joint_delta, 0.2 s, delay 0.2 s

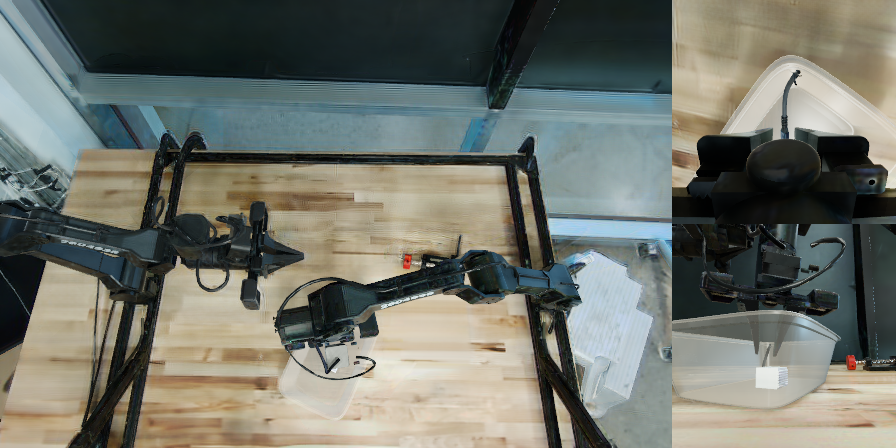R joints 12 140 125 -68 2 -90, 491 97 50, 11 -1 -99, -97 -20 -10, 22. Camera 465 296 1044, 1 -42 -91, -100 -2 0

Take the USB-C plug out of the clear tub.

R498502498507499488499
